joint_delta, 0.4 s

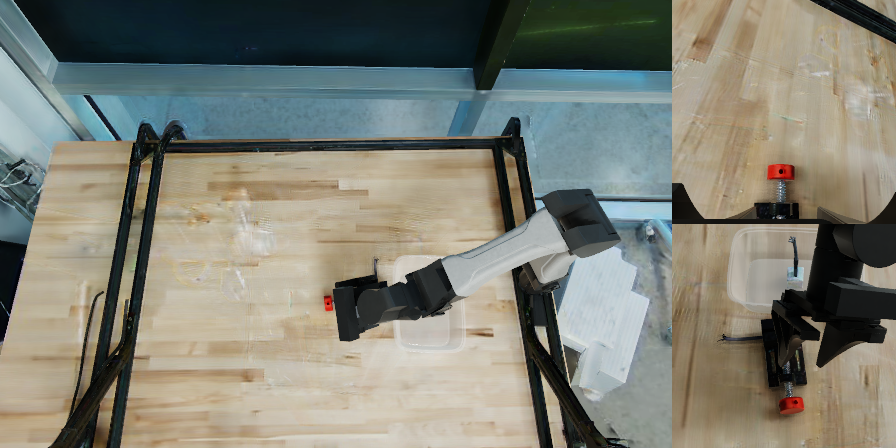R joints 18 98 62 -11 22 -7, 414 59 86, 71 -17 -68, 13 -92 36, 52. Camera 446 316 1076, -1 -40 -92, -100 1 0

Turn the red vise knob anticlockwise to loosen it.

R512607514633575424502
